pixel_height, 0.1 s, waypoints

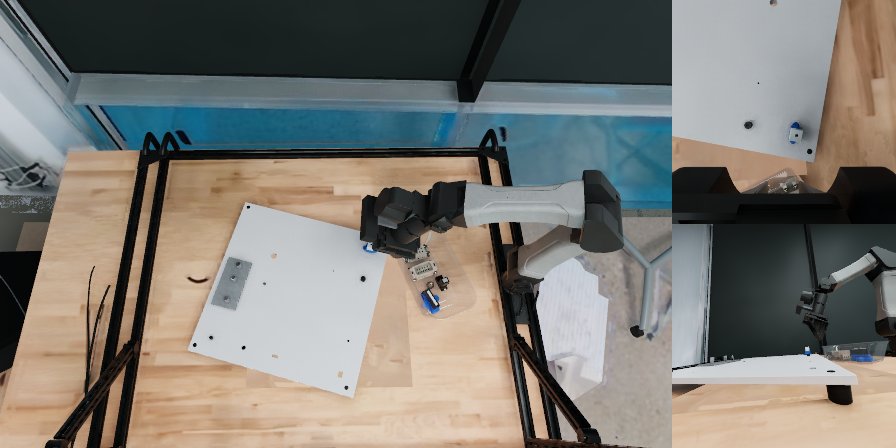R 152 957 359, -39 92 3, 8 0 100, 36. Camera 1057, 1 92 40, 100 -1 0

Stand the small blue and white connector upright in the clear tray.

R387242108500514502501
